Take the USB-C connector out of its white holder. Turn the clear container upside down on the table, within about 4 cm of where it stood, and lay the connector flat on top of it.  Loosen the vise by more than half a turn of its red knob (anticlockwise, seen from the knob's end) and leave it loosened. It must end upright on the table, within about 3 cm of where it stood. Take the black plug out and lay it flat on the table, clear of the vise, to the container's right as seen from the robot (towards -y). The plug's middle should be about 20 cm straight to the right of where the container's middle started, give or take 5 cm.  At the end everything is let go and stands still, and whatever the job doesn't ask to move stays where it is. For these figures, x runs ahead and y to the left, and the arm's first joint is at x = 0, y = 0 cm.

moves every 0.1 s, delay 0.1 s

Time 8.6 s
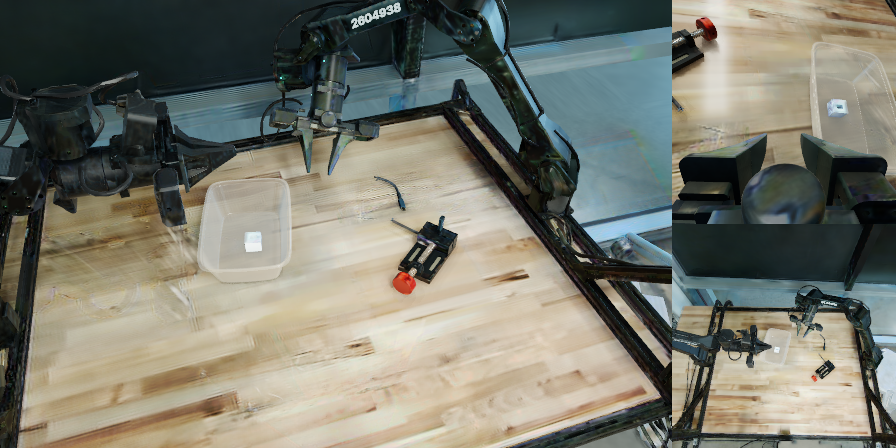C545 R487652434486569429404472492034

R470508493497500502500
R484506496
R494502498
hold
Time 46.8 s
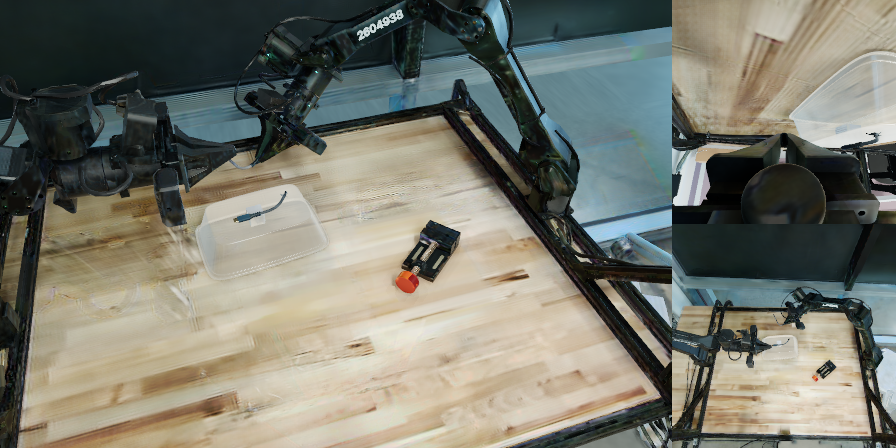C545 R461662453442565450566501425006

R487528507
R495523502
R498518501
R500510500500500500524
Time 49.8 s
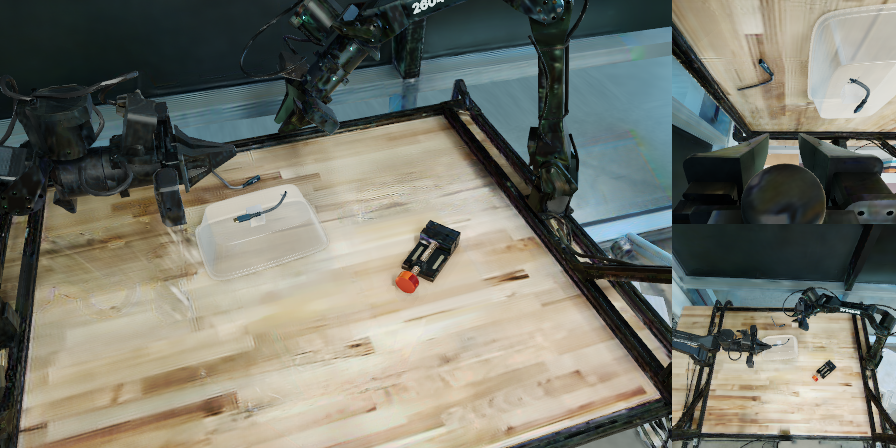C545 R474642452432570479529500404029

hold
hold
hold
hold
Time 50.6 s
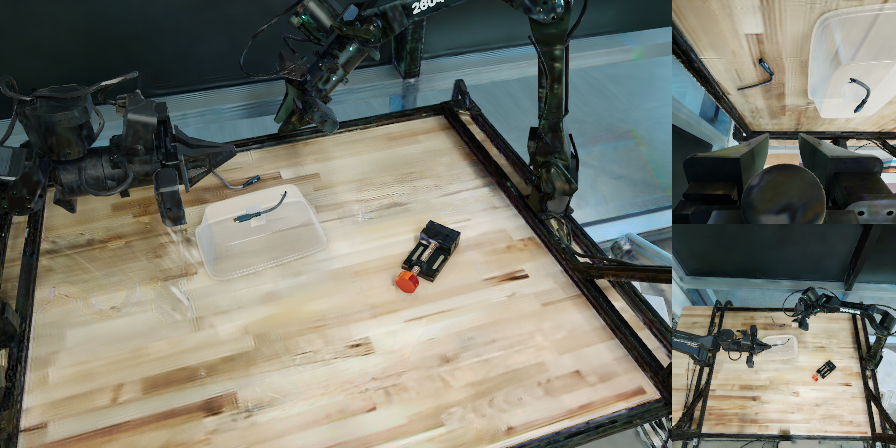C545 R474642452431570479529500404029

hold
hold
hold
hold
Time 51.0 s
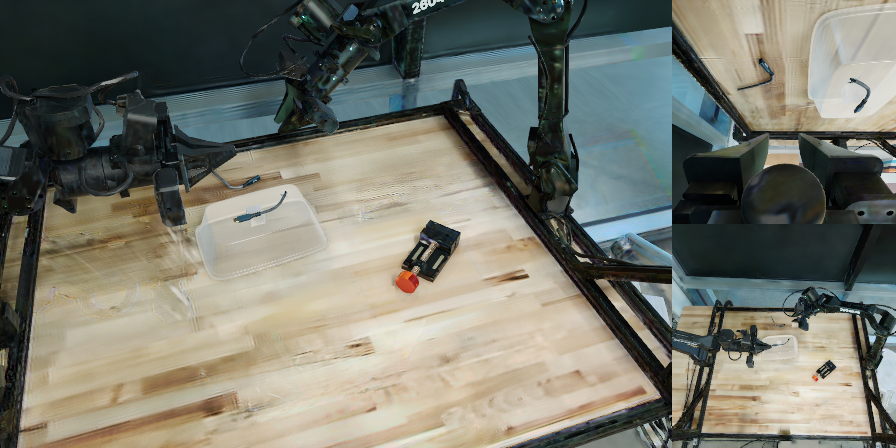C545 R474642452431570479529500404029

done
